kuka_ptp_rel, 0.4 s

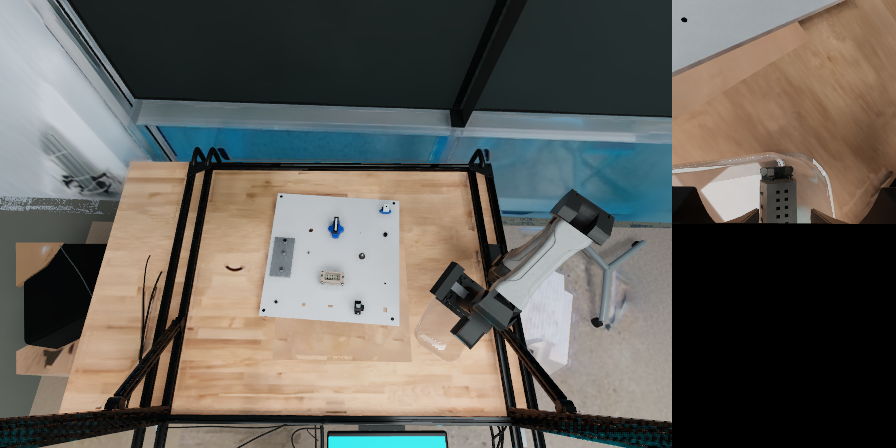R joints 47 80 43 -68 31 85, 133 68 51, 23 -51 -83, -60 -75 30, 44. Camera 466 309 1032, 0 -42 -91, -100 -2 0

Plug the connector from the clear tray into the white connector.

PTP_REL {A1 0.07, A2 0.76, A3 -1.79, A4 2.51, A5 -0.02, A6 0.10}
GRIP(45.5)
